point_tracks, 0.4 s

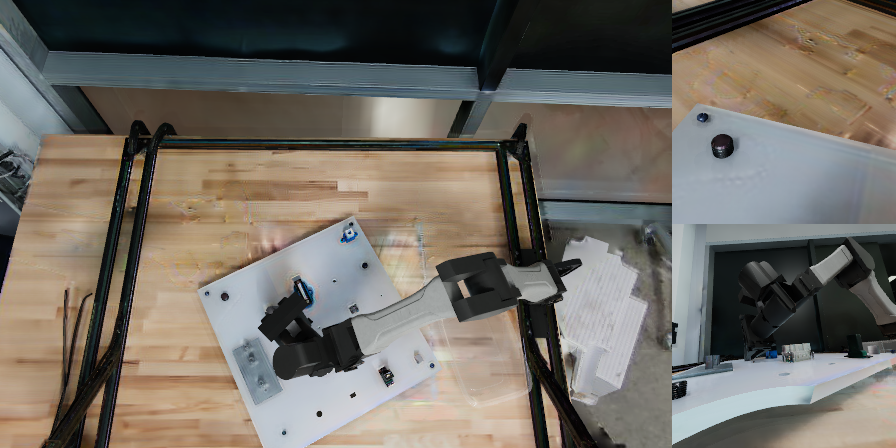R -133 187 1014, -67 -46 57, 69 -67 28, 13. Camera 1052, 2 -38 -93
0: (309.3, 348.8, 0.945)
1: (266.4, 319.5, 1.009)
2: (278.1, 308.0, 1.018)

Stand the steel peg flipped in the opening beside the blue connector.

0: (309.5, 349.3, 0.944)
1: (262.4, 323.5, 1.005)
2: (282.7, 303.9, 1.021)
